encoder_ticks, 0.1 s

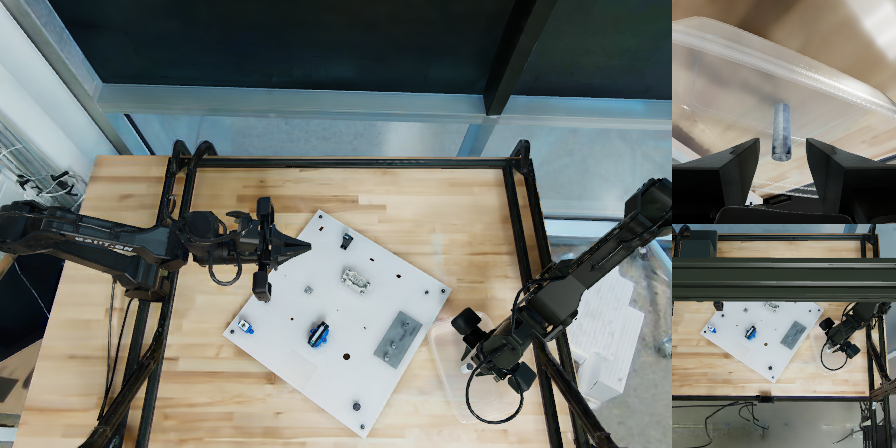R joints 40 67 25 -19 0 0, 195 164 51, 37 32 -87, -65 76 0, 37. Camera 483 296 1033, 0 -43 -90, -100 0 0
2502,2808,2328,1837,2045,2045,37

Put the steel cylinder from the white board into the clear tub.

2501,2776,2359,1779,2046,2048,38
